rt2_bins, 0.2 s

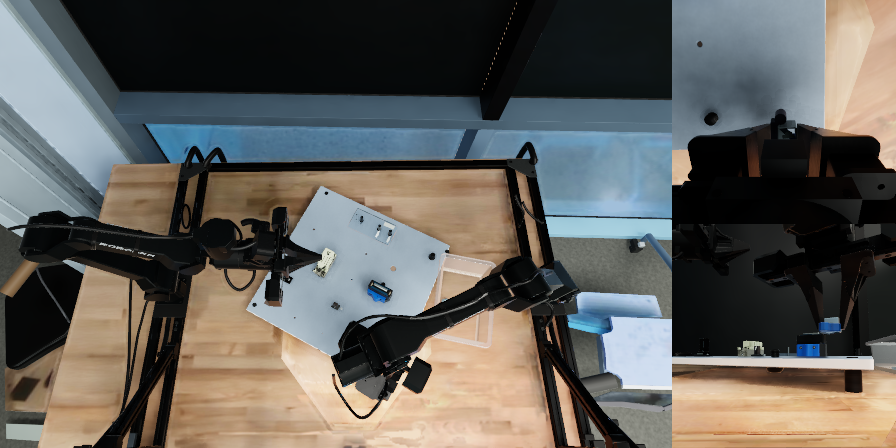R 401 172 74, 0 -2 -100, -87 49 -1, 22. Camera 480 311 1054, 2 -43 -90, -100 -1 -2

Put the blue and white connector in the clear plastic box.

0 128 128 129 128 128 128 226
